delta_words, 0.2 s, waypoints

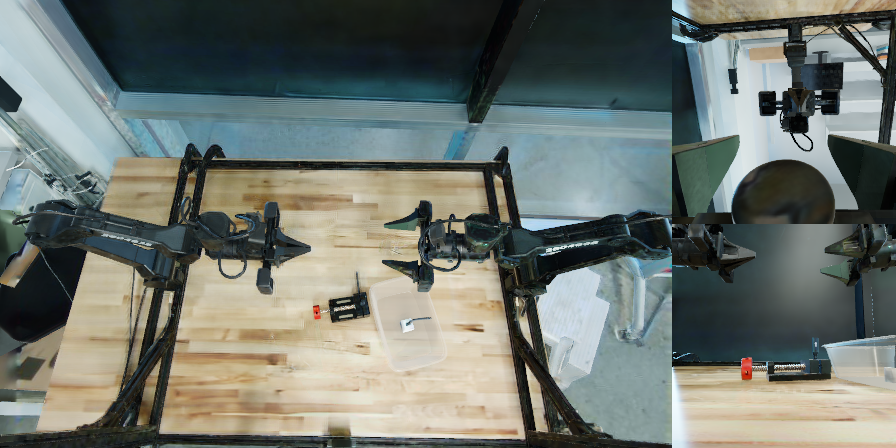R 110 779 315, -99 8 9, -9 -5 -99, 80. Camera 1034, 0 91 42, 100 0 0

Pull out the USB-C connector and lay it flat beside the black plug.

R left 2 down 7 near 13 tipnear 1 cw 4 tipright 2 close 8
